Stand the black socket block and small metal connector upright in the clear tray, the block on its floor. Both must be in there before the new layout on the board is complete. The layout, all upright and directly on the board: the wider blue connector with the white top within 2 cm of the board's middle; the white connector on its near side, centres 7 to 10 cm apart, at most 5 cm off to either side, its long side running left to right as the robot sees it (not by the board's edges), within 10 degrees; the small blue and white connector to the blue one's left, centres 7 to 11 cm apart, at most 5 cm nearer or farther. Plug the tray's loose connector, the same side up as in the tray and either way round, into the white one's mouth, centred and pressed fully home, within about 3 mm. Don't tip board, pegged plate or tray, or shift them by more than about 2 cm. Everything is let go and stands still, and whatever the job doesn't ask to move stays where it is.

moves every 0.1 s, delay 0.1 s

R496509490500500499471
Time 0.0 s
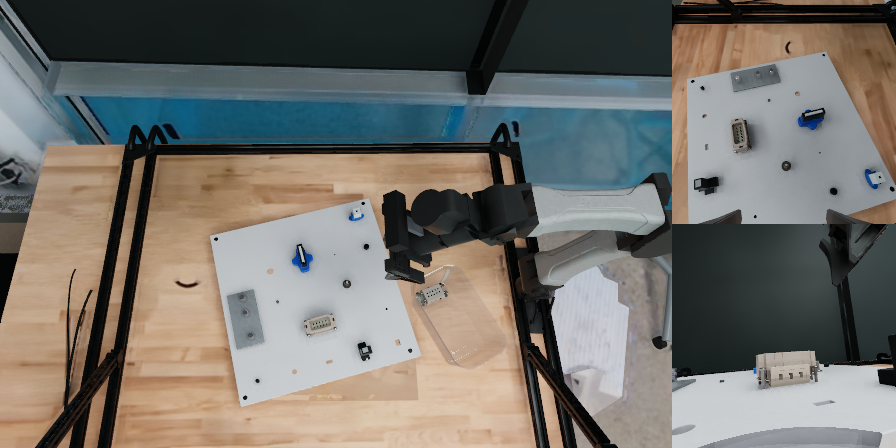C566 R525713327428569501503502600073

R493518481500499498471
R493530463500495491483
R495543452501491484500
R499558441501487475500
R502561435501484472500
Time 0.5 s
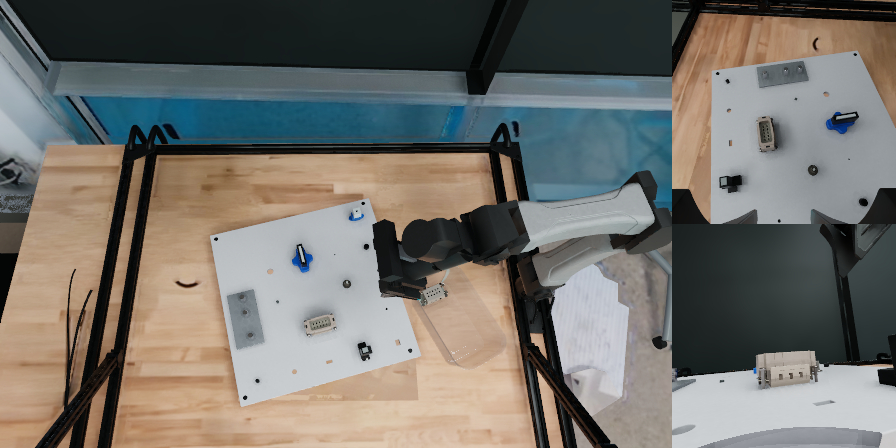C566 R522719313432573493492502600044

R505554443502486475500
R508548453502489479500
R509539471503494484500
R507532484504497489500
R507523494503499492500
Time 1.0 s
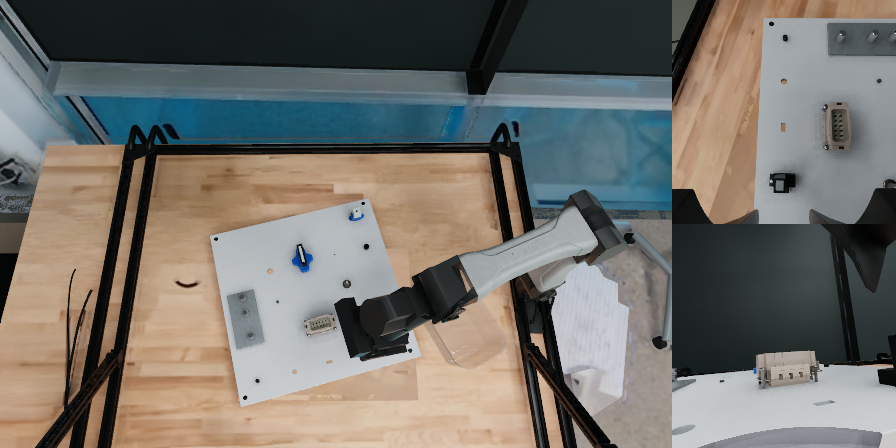C566 R520735292450585485475503597043

R507517498503501493500
R506514500502501494500
R506514500502501494500
R506514501502501494500
R506514501502501494500
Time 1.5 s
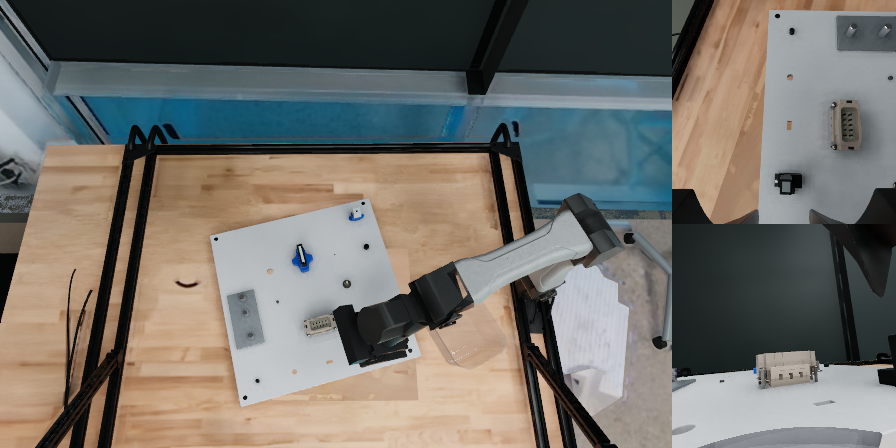C566 R520737291452586484474503597043

R506512501502501495500
R506508501502500496500
R505504502501500497500
R504503502
R503502502
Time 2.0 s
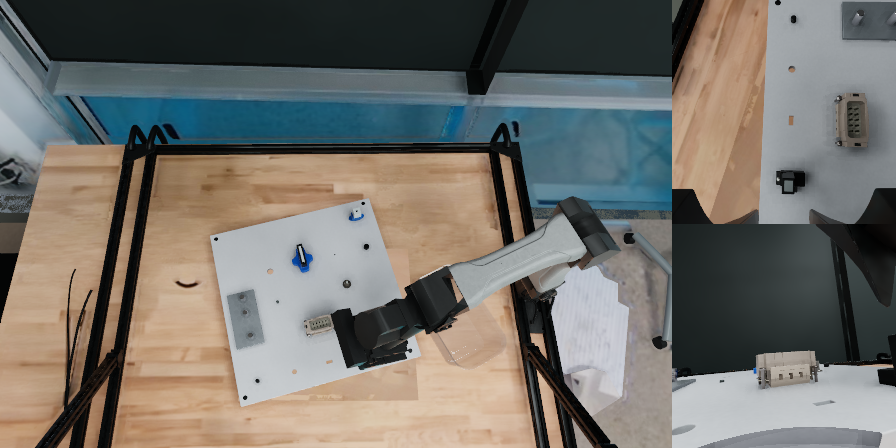C566 R521740290455588485475503597043

R501501502
R500501501
hold
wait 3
R495508501501502497500
R491517502503503494500
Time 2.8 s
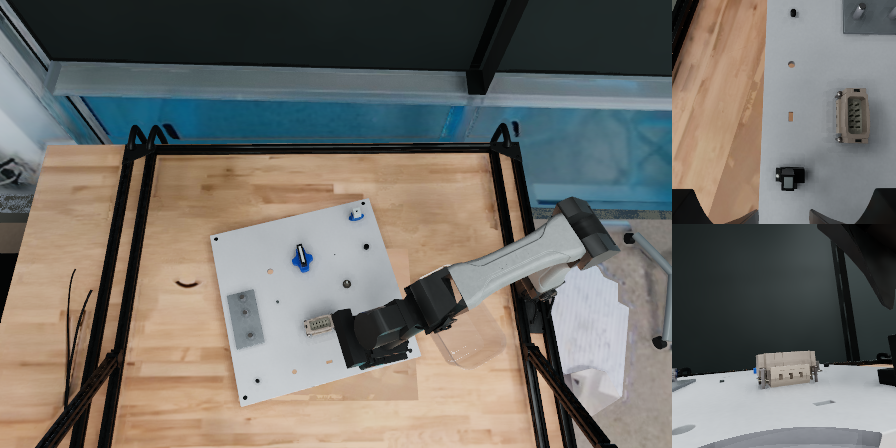C566 R522741290457589486475503597043

R487526500504503492500
R485530500504503493500
R490525500503502495500
R493520500502500497500
R494508501
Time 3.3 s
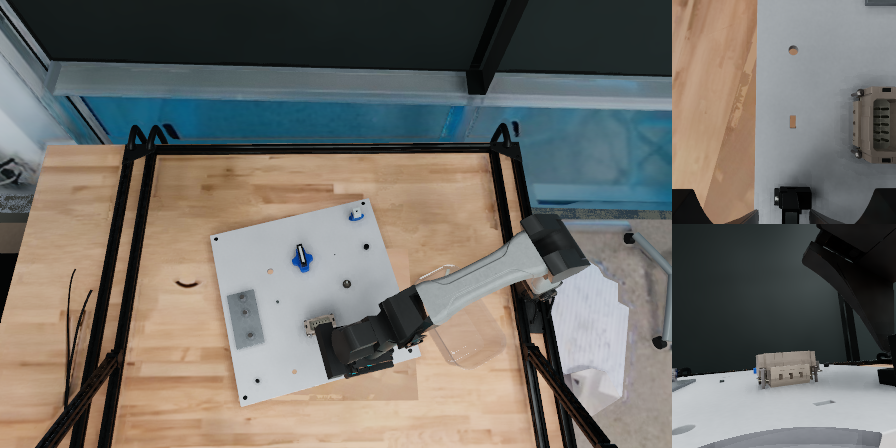C566 R519753289467594490476502597043

R493501501
R493497500
R493497500
R493497501
R493497500
R493497500
R493497500
R494497500
R496498500
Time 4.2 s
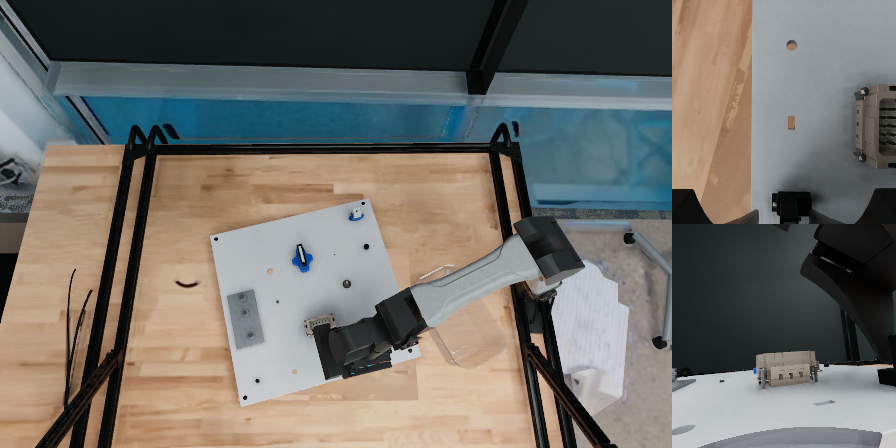C566 R518754289468594491477501597043

R498499500
hold
hold
hold
hold
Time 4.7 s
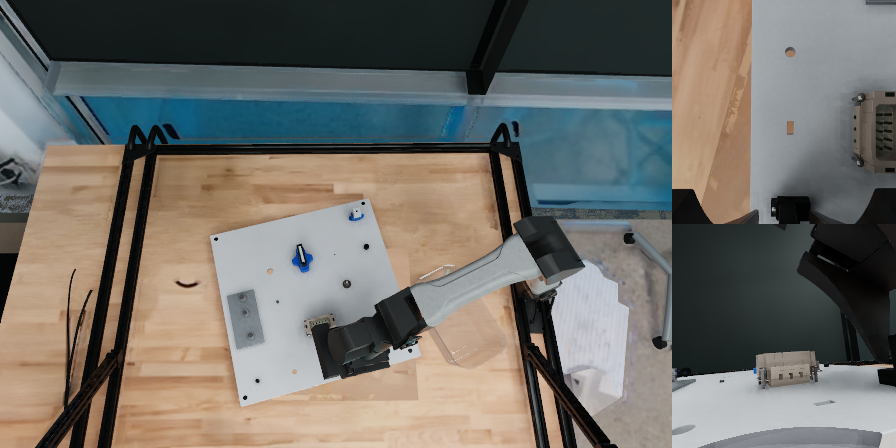C566 R517754289466594491477501597043

R501499500500500500460
R501499500500500500460
R501499500500500500471
R501499500500500500489
R501500500500500499490
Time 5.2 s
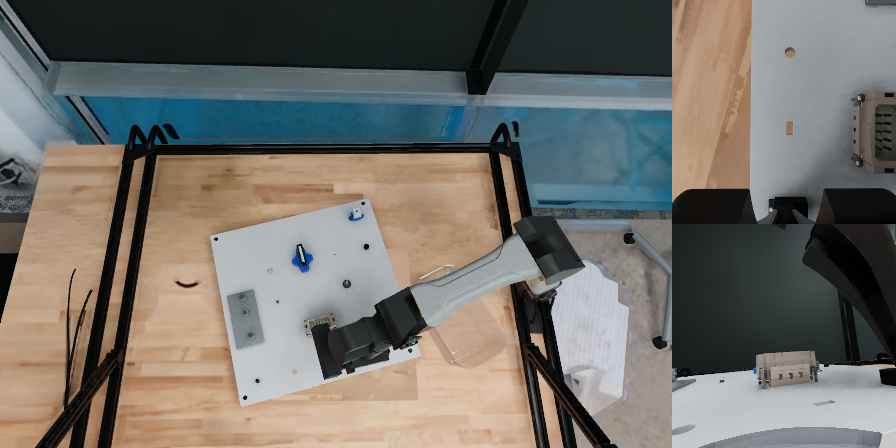C566 R517754289466594491477501597011

R501500500500500499490
R502488500499500503490
R504476501498500506490
R519461505498500506490
R534449509499501506490
R559458514501501501490
R580476518503501495490
R595499519504501488490
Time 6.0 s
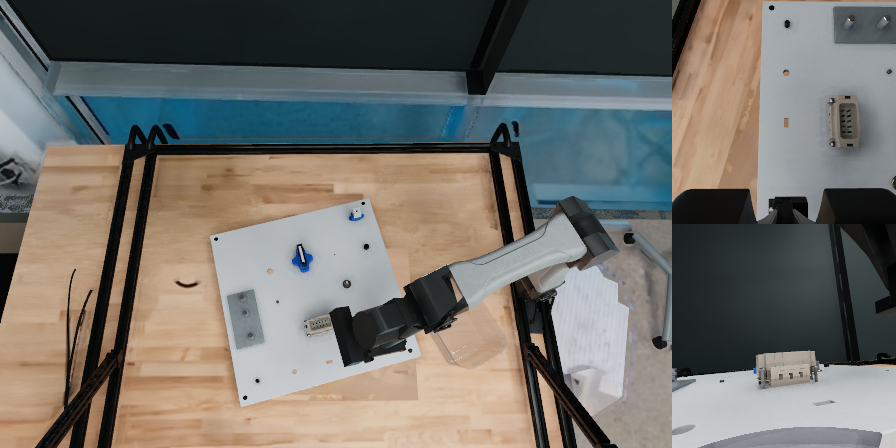C566 R523737291454588487476501597011

R599511520505502486490
R596516521505503486490
R594516522505504488490
R575528515502505492490
R558541510500505495490
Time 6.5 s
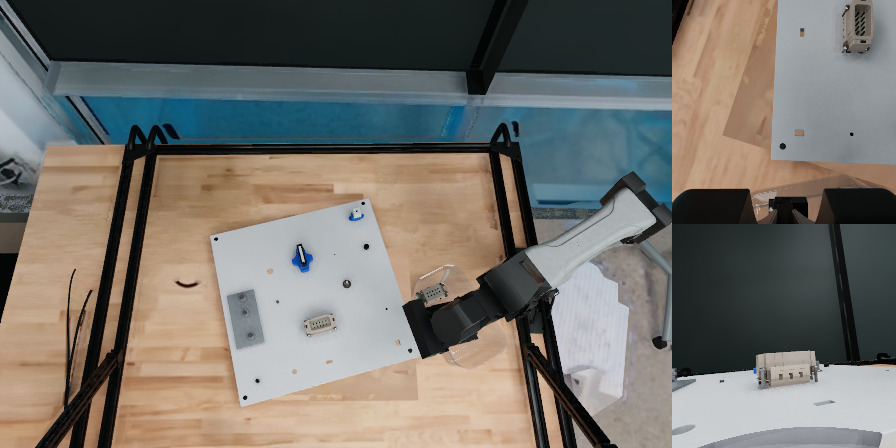C566 R555737296460591488473501596011

R536554507501505495490
R516558502501505495490
R501544497500505499490
R495533494498504501490
R497522494497503501490
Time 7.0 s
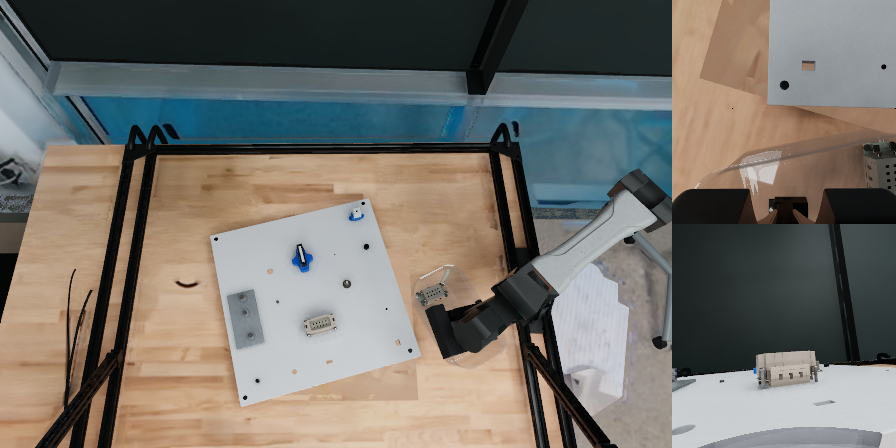C566 R569755299467594493475499597011

R501517496497501500490
R504513498
R506511499
R507510499499501497490
R507510500500501497490
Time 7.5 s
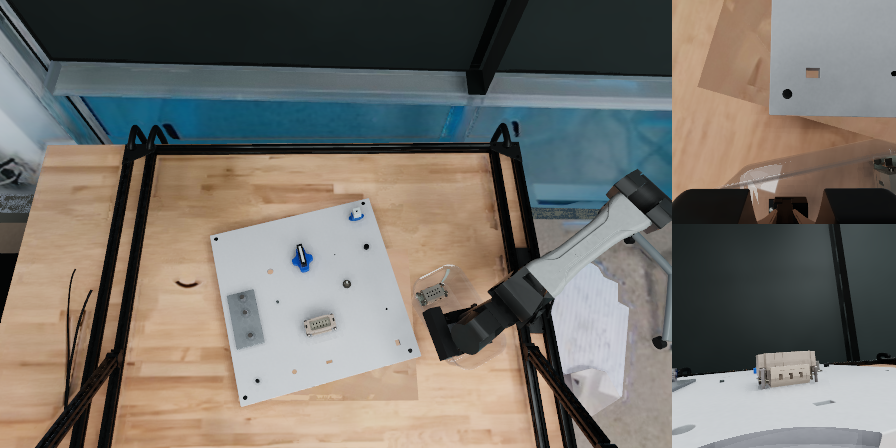C566 R567757298464593491475500597011

R508510500500501496490
R508510501500501496490
R508508501500501496490
R506505499
R503502498
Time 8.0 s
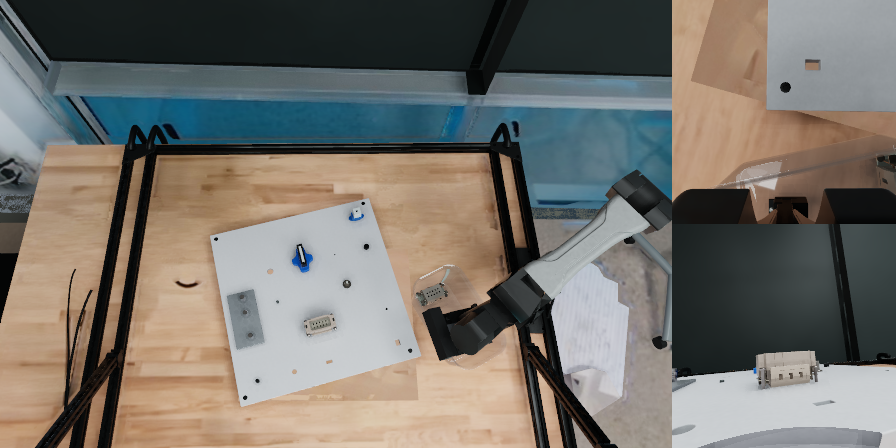C566 R568759299465593492476499597011

R502501498
R501500498
hold
hold
hold
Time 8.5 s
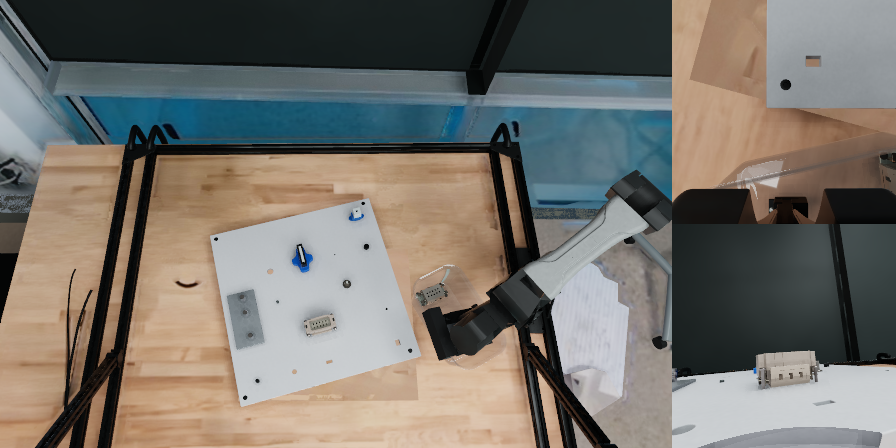C566 R568760299466594492477500597011

hold
hold
R500499500500500500528
R500498500500500500528
R499484500500500501525
R499469500499500502500
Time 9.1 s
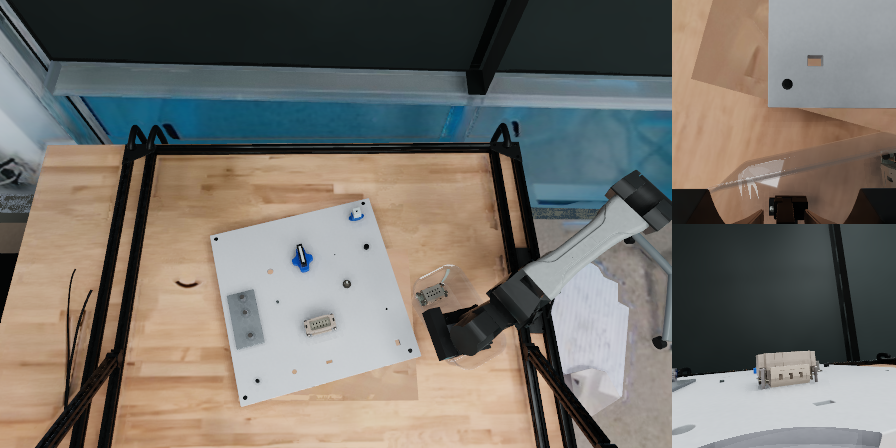C566 R568760298467594492477500597038

R498448502
R497432504498499501500
R472441515499499503500
R450459528500499504500
R438484542504498503500
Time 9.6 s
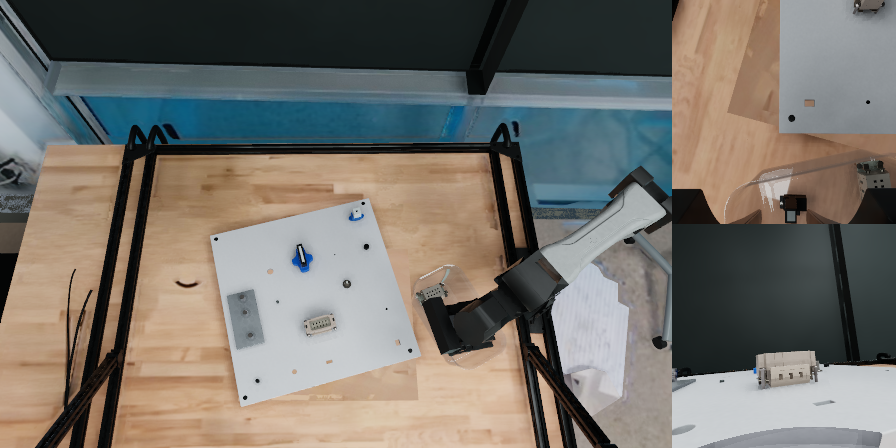C566 R560740297459590486479505598038

R436499544506495503500
R432501540504492506500
R424497537502491510500
R419493535501492512500
R418492534502492513500
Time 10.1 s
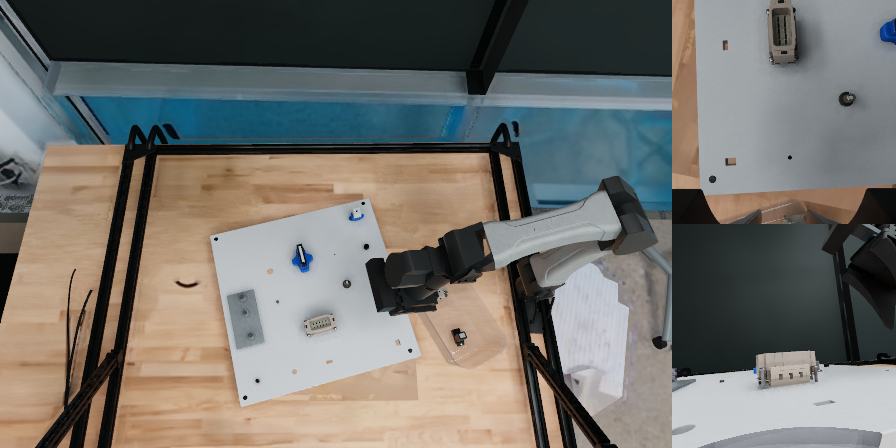C566 R536743315461592492483501599038

R429492530502493512500
R439493527502494510500
R462496521502495505500
R479500517503497500500
R492499511503498499500
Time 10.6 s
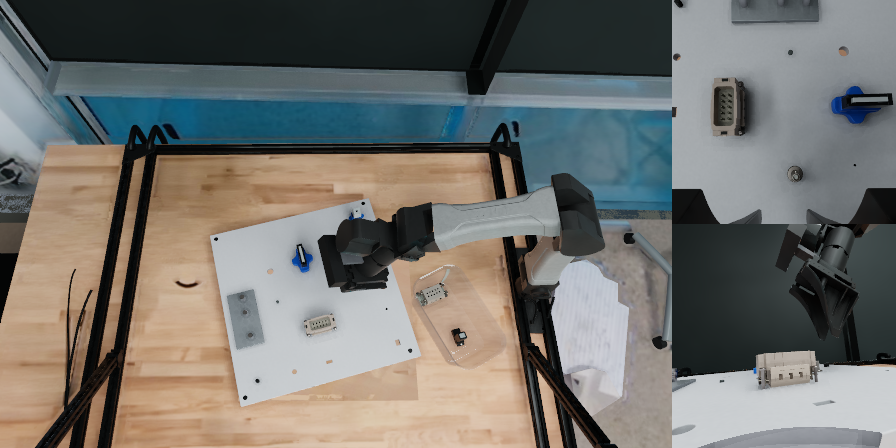C566 R514744326454589491480500598038

R496497508502498500500
R498495507
R498495507
R498495507
R498495507
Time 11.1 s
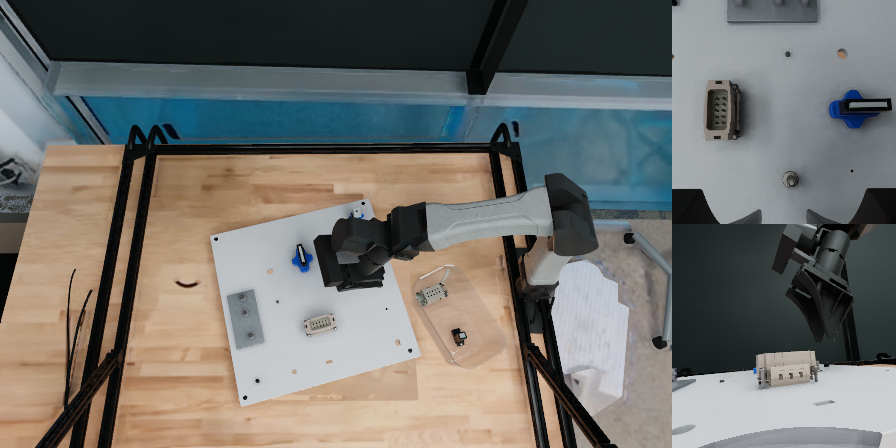C566 R513745326455589491479499598038

R499495506
R500497504
R503500501
R504502500
R504502500
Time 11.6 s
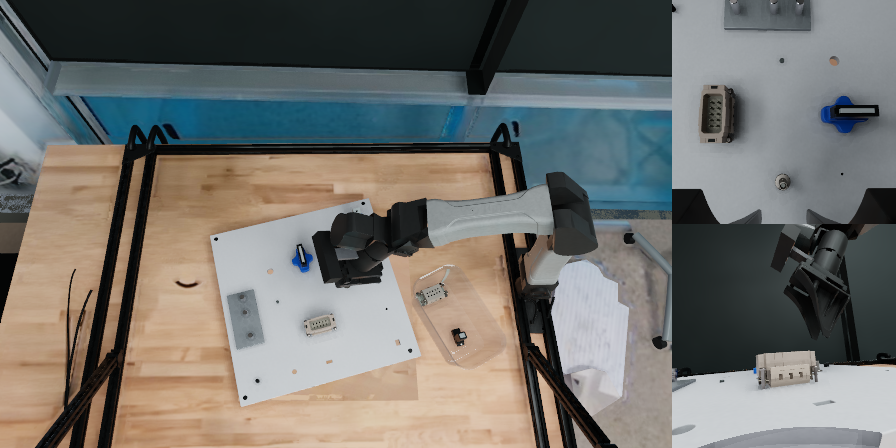C566 R511743328454588492478497598038

R502501500
hold
hold
hold
hold
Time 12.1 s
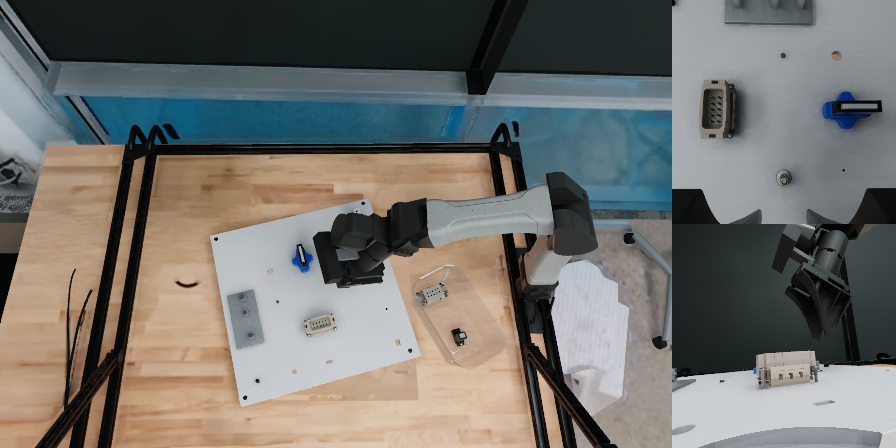C566 R512744328455589492478498598038

R496509500499499496500
R492518500499497493500
R488528497499497491500
R489533493499496491500
R494529496500498493500
R497523499501500495500
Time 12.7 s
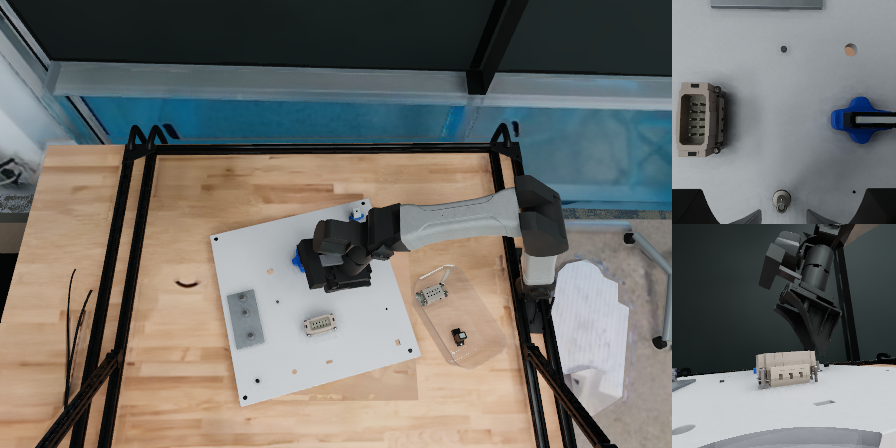C566 R508753328464593490476501597038

R498511500
R497504499
R496500499
R496499499
R496499499
R497499499
R497499500
R497500500
R497500500
R497499500
R497499500
R497500500
R497500500
R497500500
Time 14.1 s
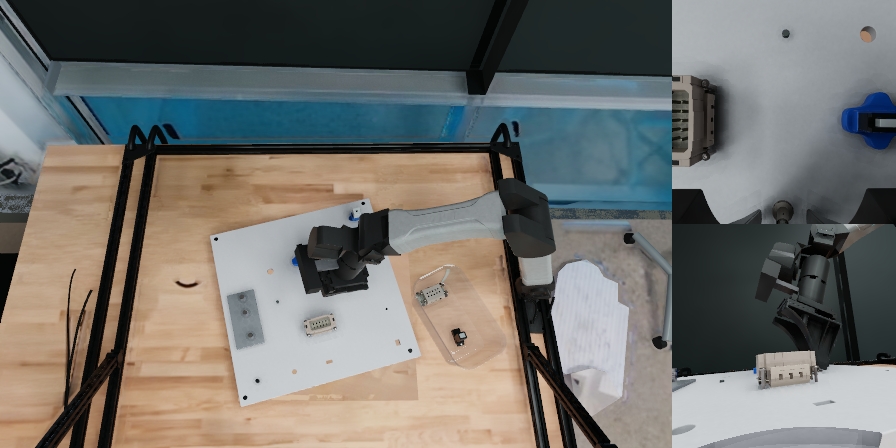C566 R508757328468594490476502597038

R498500501
hold
hold
hold
hold
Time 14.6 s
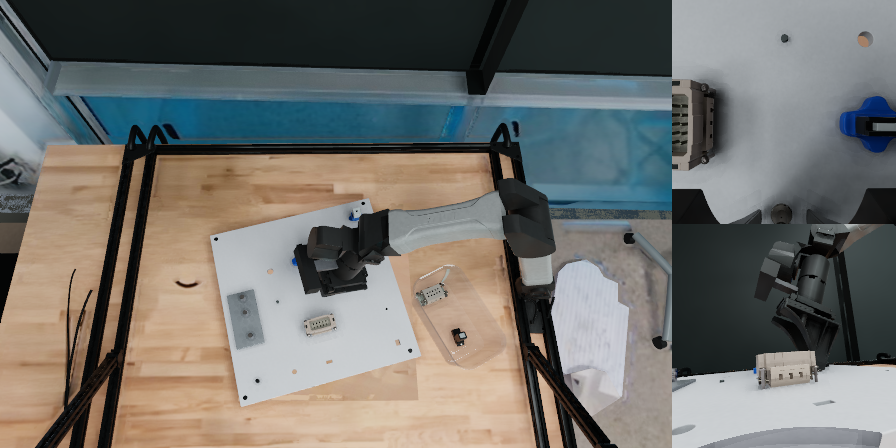C566 R508757328466594490476501597038

R501500500500501500462
R501500500500501500462
R501500500500501500476
R501500500500500500486
R501500500500500500486
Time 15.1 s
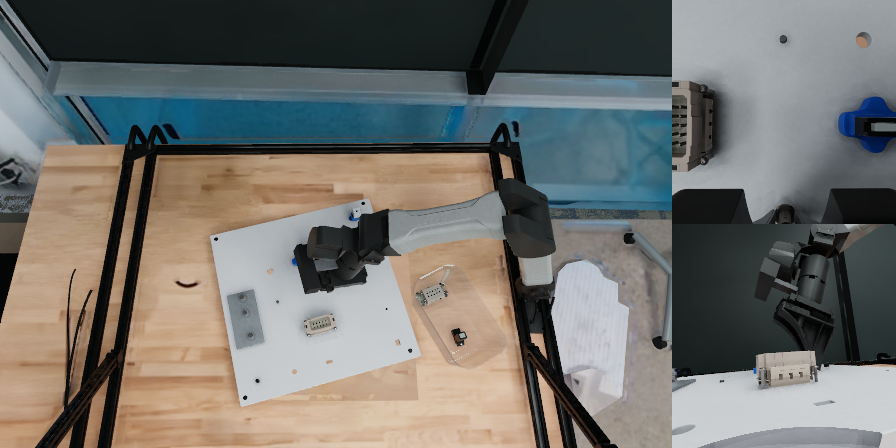C566 R508757328466594491476501597015

R501500500500500500486
R503487500500500503490
R505474500500500507490
R513451498500501509490
R521430496501502511490
R547440489501501506490
R576464482501501498490
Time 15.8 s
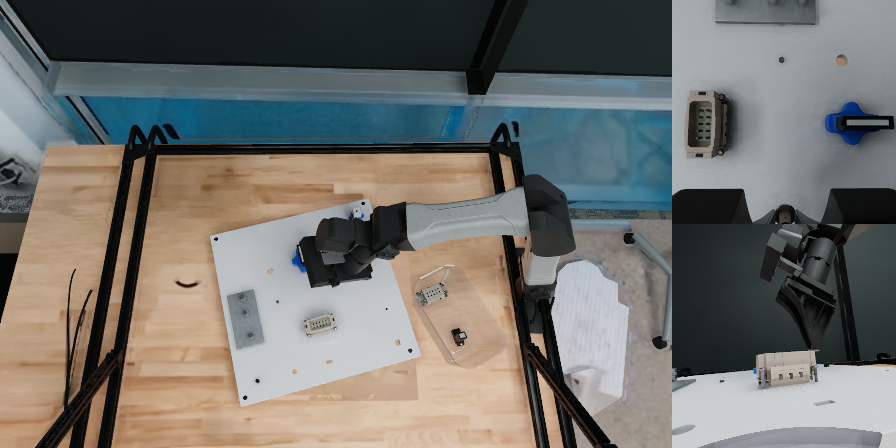C566 R508745327456589492478498597015

R597495478500500489490
R605514479500501484490
R601519481501502484490
R598517482501502487490
R583520481500502493490
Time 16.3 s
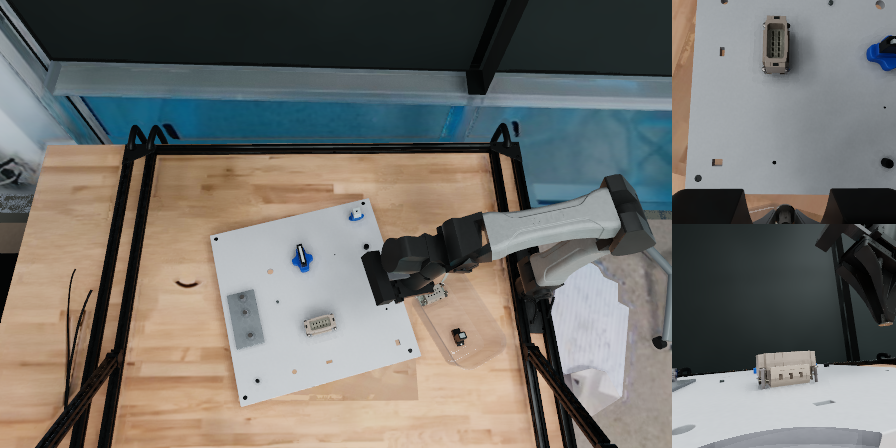C566 R539741317460591491475499597015

R571527481499503497490
R550543489499504496490
R530554496500505495490
R510547500500505498490
R498535500500504501490
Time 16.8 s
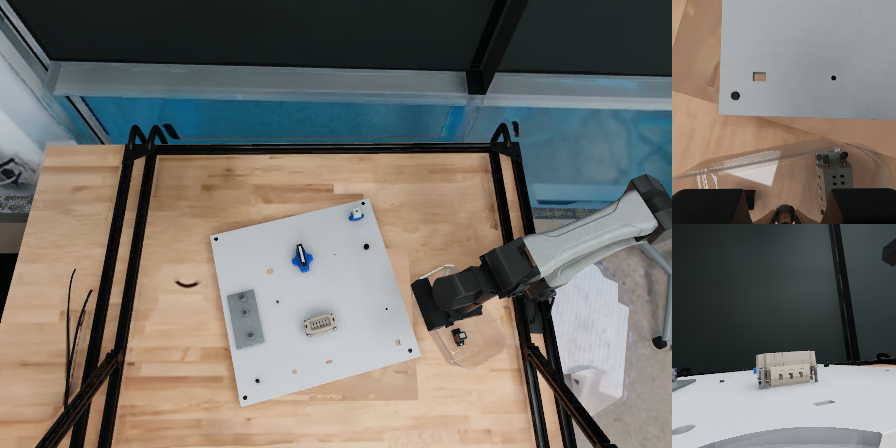C566 R564755311468594492475500597015

R494521498498501503490
R495514497498499503490
R499509498
R502506499
R504505500
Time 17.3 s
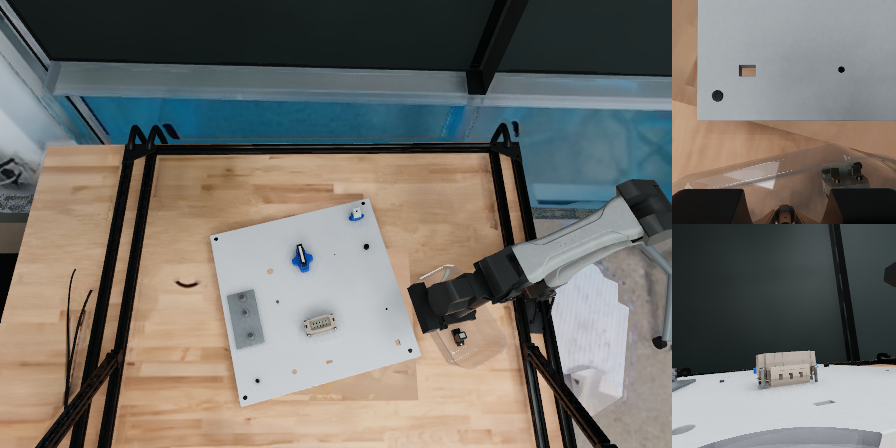C566 R562762311466594492477500597015

R505505500
R506506501
R507506501
R506505501
R504503500
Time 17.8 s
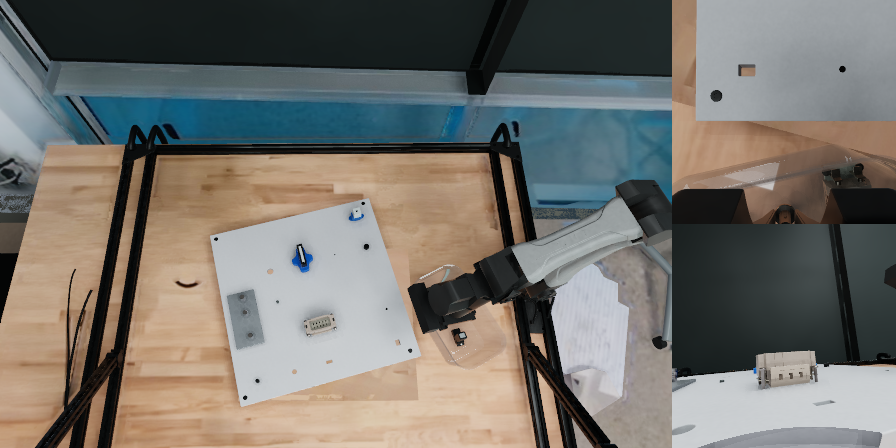C566 R562763311466594492477500597015

hold
hold
R501499500499500499518
R501498500499500499518
R500483499499499500517
R500467499499499501500
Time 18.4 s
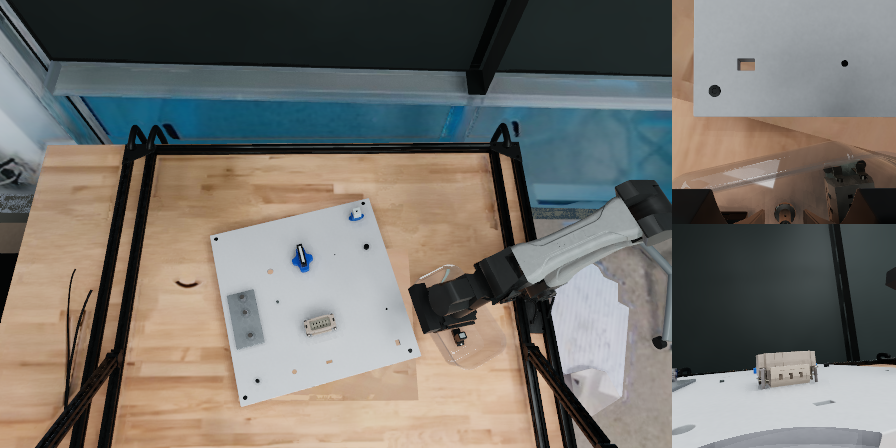C566 R563763311467594492477500597033

R496445501
R492427502498498502500
R470437514498498502500
R455456525500498500500
R438478534502498500540
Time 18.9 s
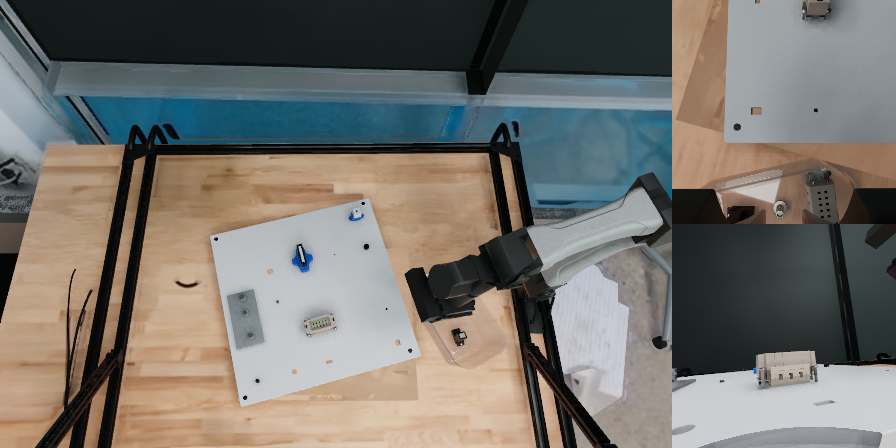C566 R553743312459591489478502598031

R429489533502496502540
R424490532500494506530
R418485531500494511508
R414483531500495513500
R413483531500495513500
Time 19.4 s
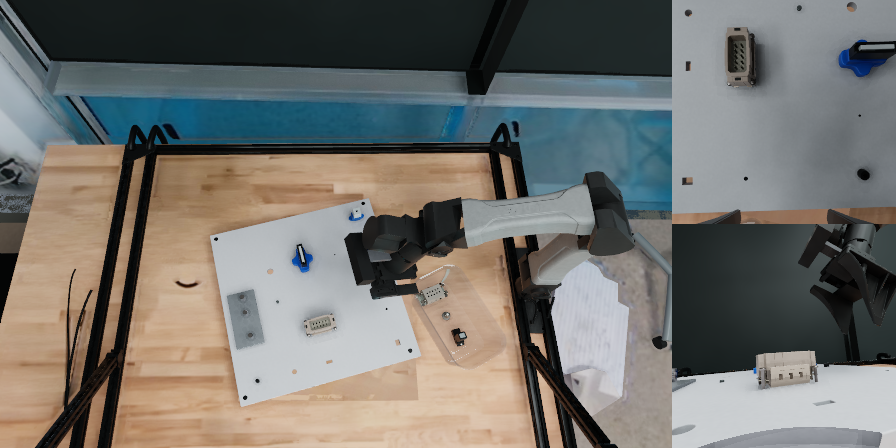C566 R526741327459591491480500598074

R422488531499496508500
R433492530499497503500
R444494526499497501500
R455497521499497499500
R472503513499498497500
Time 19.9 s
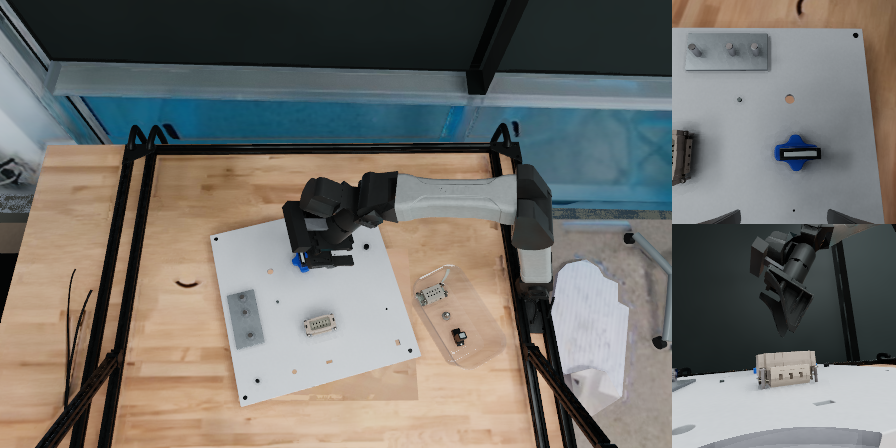C566 R494738340450586491479498598074

R484508507500499496500
R498509502500500495500
R503506501500500495500
R504501501500500496500
R504500501500500497500
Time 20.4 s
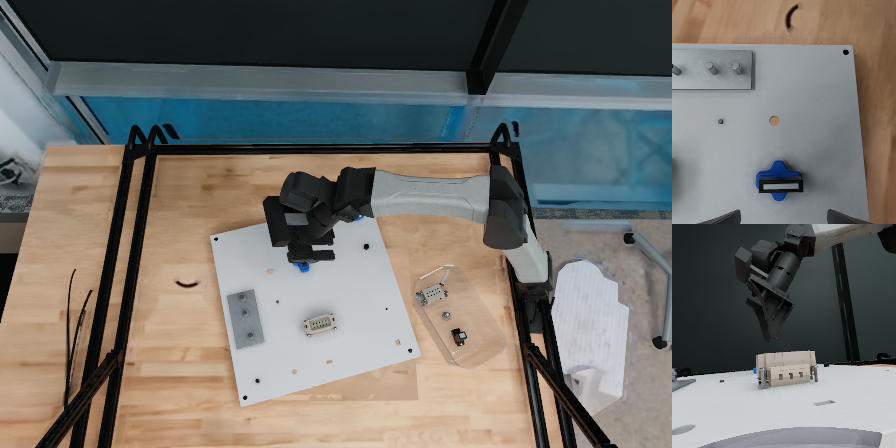C566 R487741343450586491478498598074

R503500501
R503500501
R503500501
R503501501
R503502501
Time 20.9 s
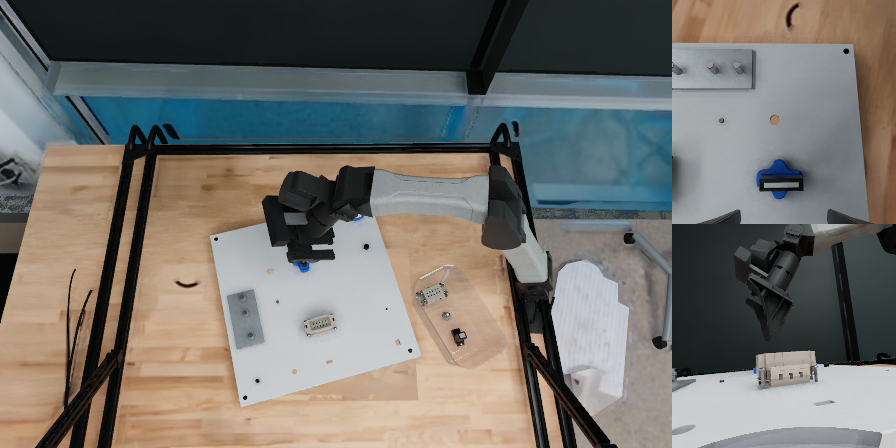C566 R487740343451587491478499598074

hold
hold
hold
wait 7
R492507499
R485514498501502499500
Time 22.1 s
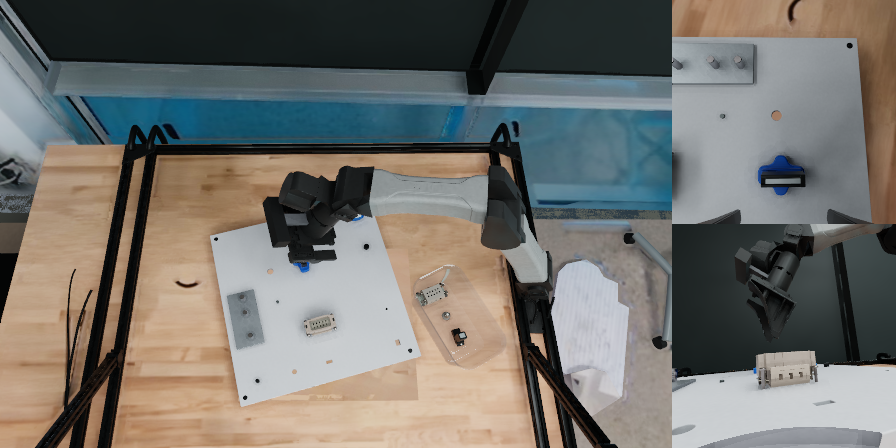C566 R488741343453588490478499598074

R479524497501501498500
R478530495
R489529494499500496500
R496524492499499496500
R497510492
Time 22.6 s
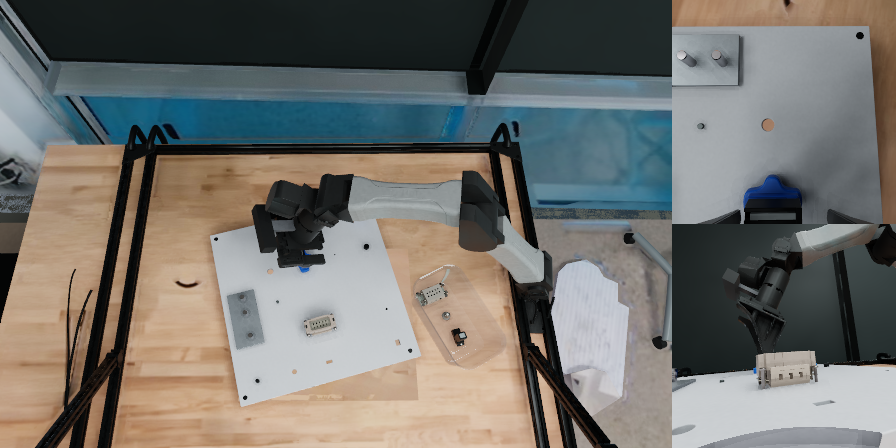C566 R483752344458590490478501598074

R496501492
R496498492
R496498493
R496498493
R496498493
R496498494
R497498496
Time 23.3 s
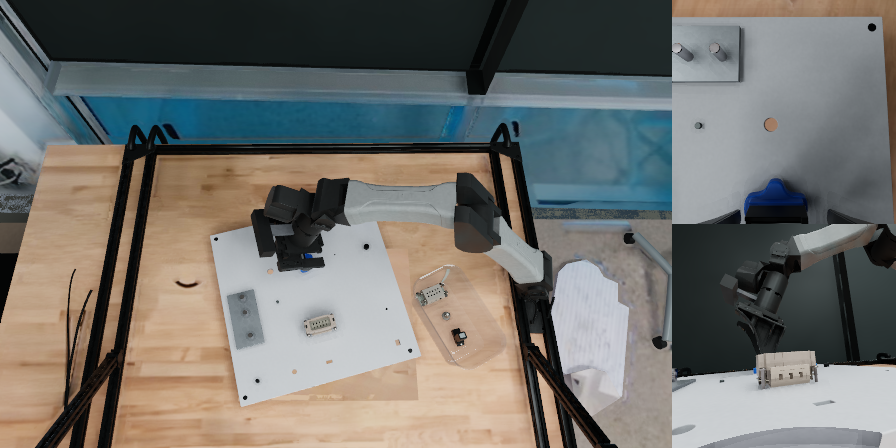C566 R483754342459591489477501597074

R497498499
R497498501
R497498501
R498498501
R499499501
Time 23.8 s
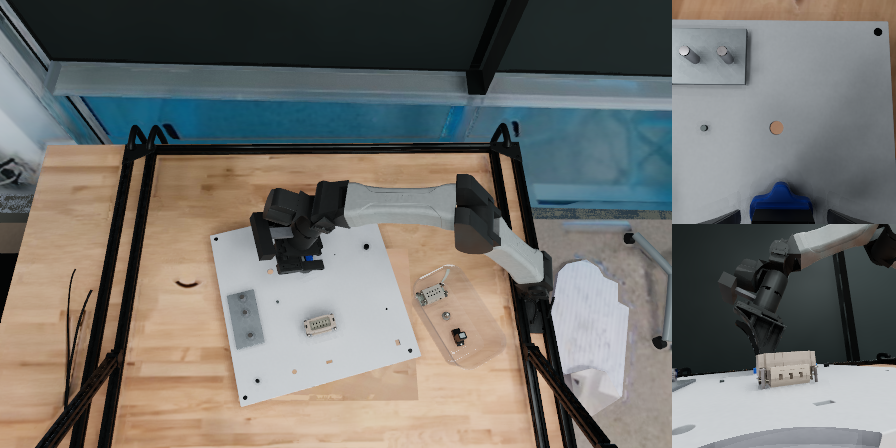C566 R483754341459590489477501597074

hold
hold
hold
hold
hold
R501500500499500499460
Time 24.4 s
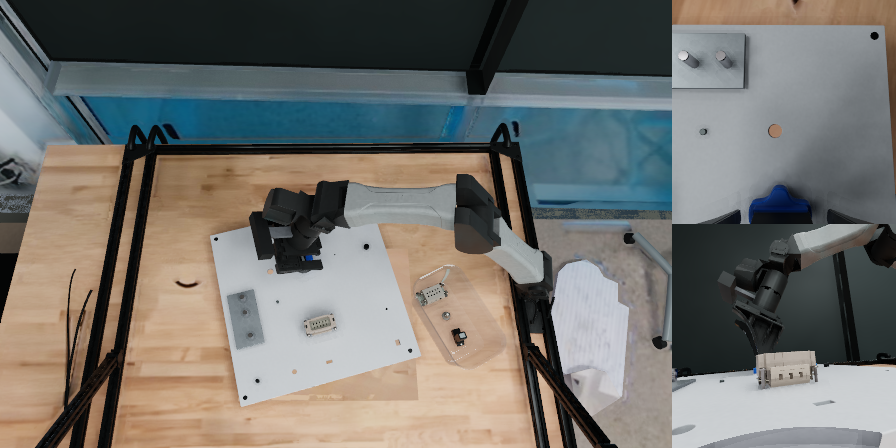C566 R482753342458590489477501597074

R501500500499500499460
R501499500500500499460
R501500499500500499460
R501500500500500499460
R501499500500500499460
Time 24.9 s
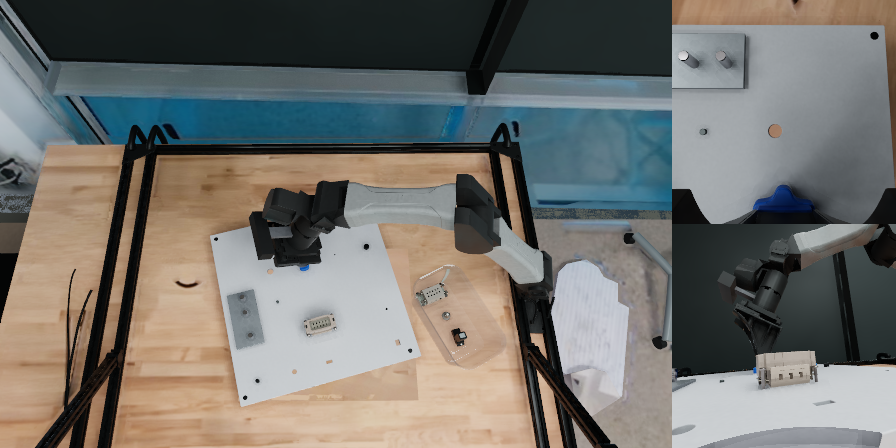C566 R482753342458590489477501597045

R503486499500500502490
R506474497500499504490
R509467481501501505490
R510459465501502508490
R513472452501502506490
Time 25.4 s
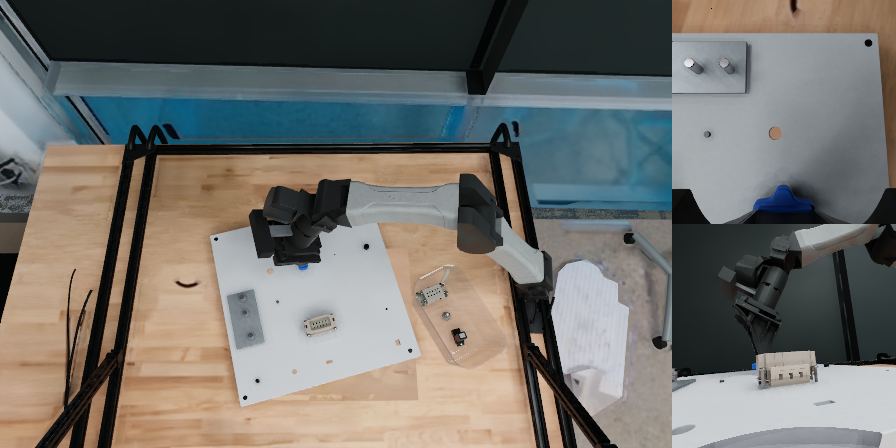C566 R482750340456589490478500598045

R512490446500502506490
R508514461500502502490
R506529479500502497490
R502522495500502497490
R500516504500501497490
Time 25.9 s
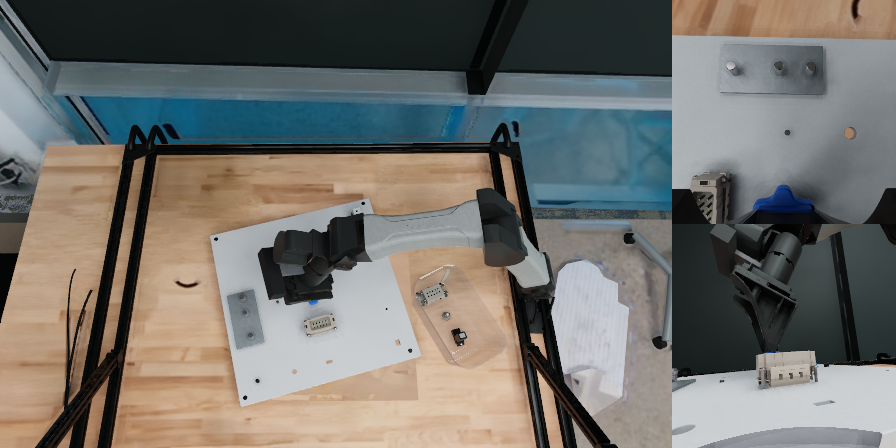C566 R488749321456589488476501597045

R501515504
R501514504
R500510504
R500508504
R500507504
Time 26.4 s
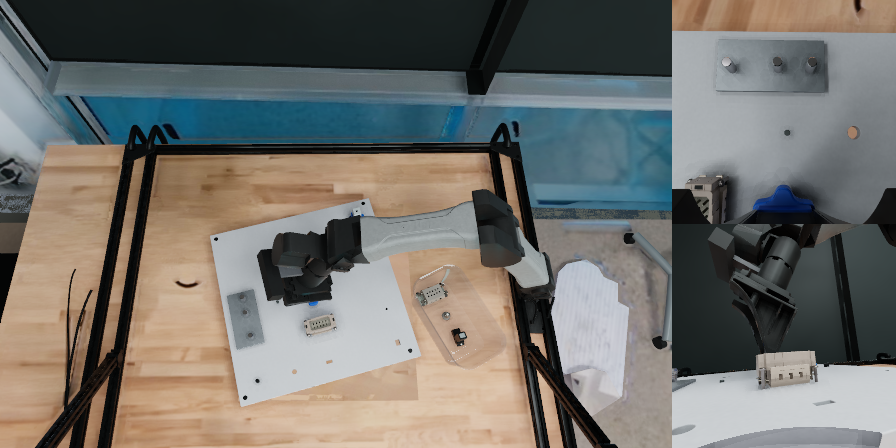C566 R488751321457590488476501597045

R500507504
R500507504
R500505502
R500503500
hold
hold
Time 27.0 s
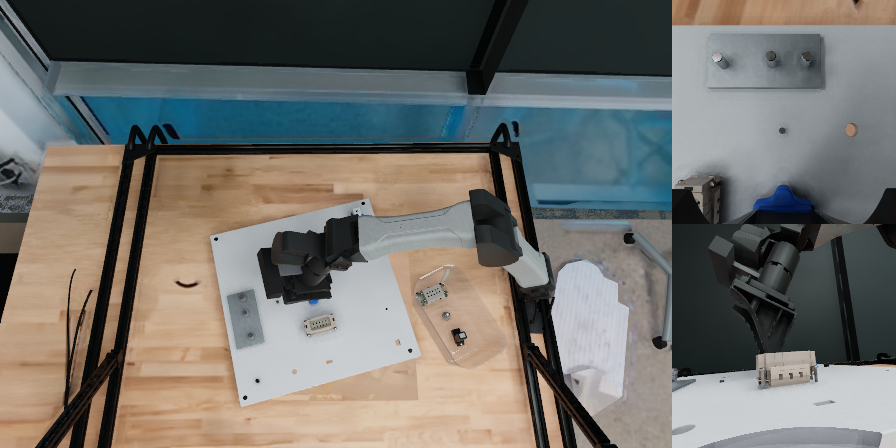C566 R488752322458590489477502597045

hold
R499500499500500501528
R499499499500500500528
R502489500500500503527
R504479500500500505507
R505455497500501508500
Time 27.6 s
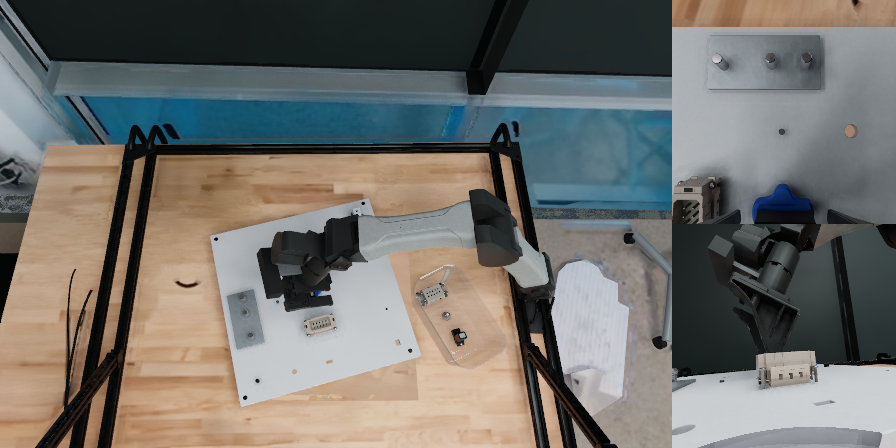C566 R488753322458590489477502597074

R505428495501502511500
R514428478501501508500
R526440463501502502500
R536471455501501496489
R543499457501502490489
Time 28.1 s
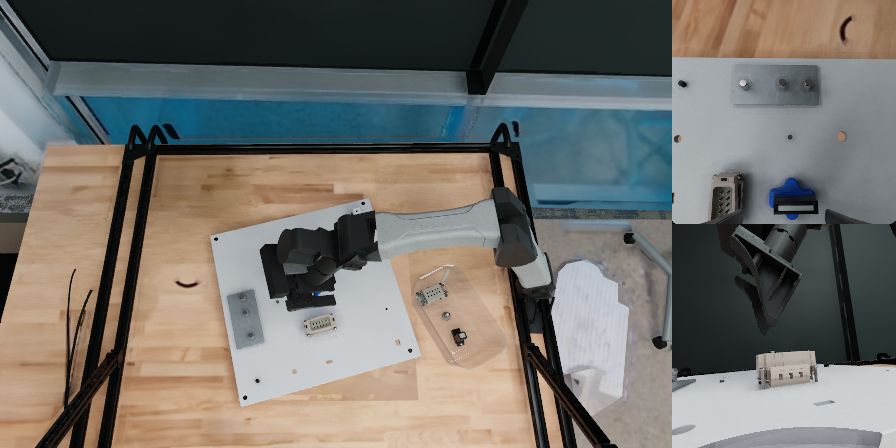C566 R489739316451587489477499597067

R534509472501502490495
R525507484500503493505
R514497496500504497500
R511494500500503498500
R509493501
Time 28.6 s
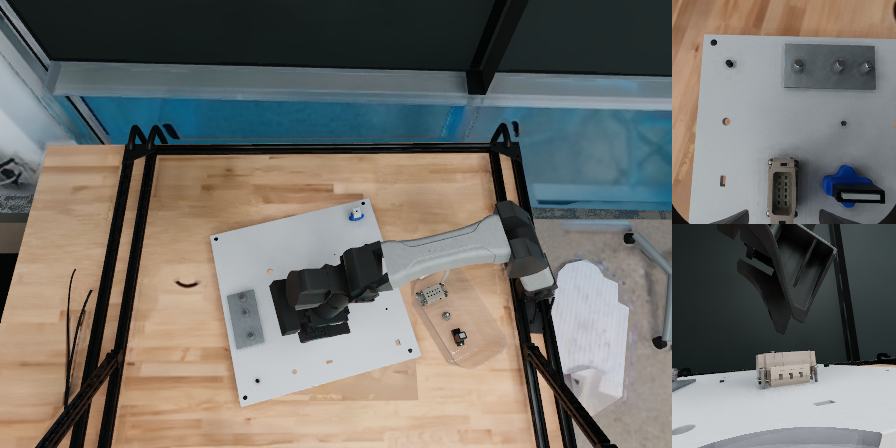C566 R496743305458590488475501597060

R509493501
R509492501
R509493501
R509493502
R508493502
